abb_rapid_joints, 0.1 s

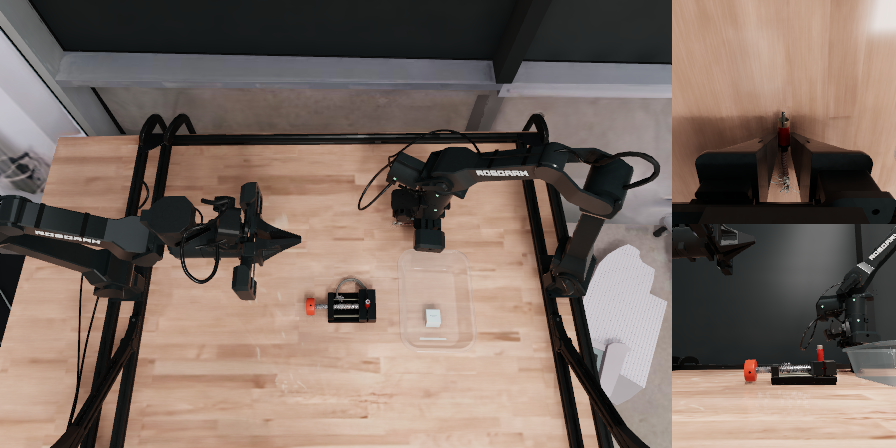R joints -28 104 60 -43 -2 -23, 282 -142 13, 6 -1 -100, 7 100 0, 10. Camera 474 311 1012, 0 -41 -91, -100 0 0
MoveAbsJ [-27.5,104.5,60.4,-42.9,-1.7,-23.5], vmax, fine, tool0;
g_MoveTo 10.5;

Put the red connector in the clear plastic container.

MoveAbsJ [-27.5,103.7,61.4,-44.6,-1.7,-23.5], vmax, fine, tool0;
g_MoveTo 0.0;
